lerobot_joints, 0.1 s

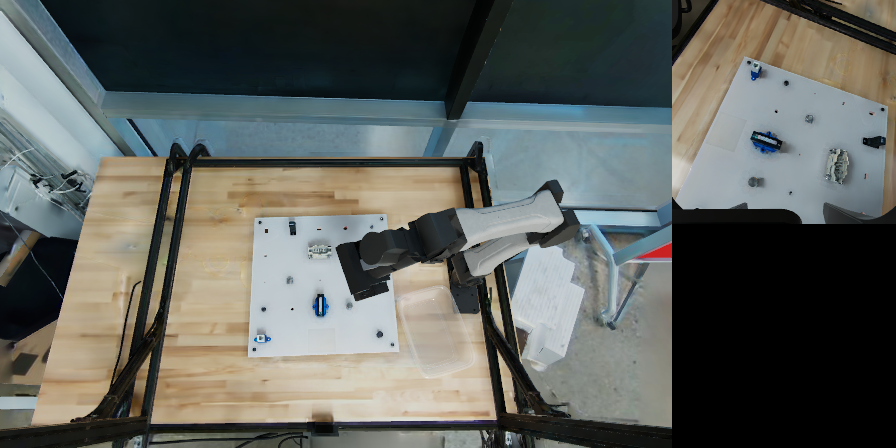R joints 13 73 73 -50 4 -10, 307 50 223, 65 8 -76, 31 -94 17, 65. Camera 367 296 1072, -2 -40 -92, -100 1 1
{"j1.pos": 12.7, "j2.pos": 72.7, "j3.pos": 73.1, "j4.pos": -49.9, "j5.pos": 3.6, "j6.pos": -10.4, "grip.pos": 88}

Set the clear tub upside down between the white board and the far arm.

{"j1.pos": 21.8, "j2.pos": 76.7, "j3.pos": 74.0, "j4.pos": -61.1, "j5.pos": 7.1, "j6.pos": -20.0, "grip.pos": 82}
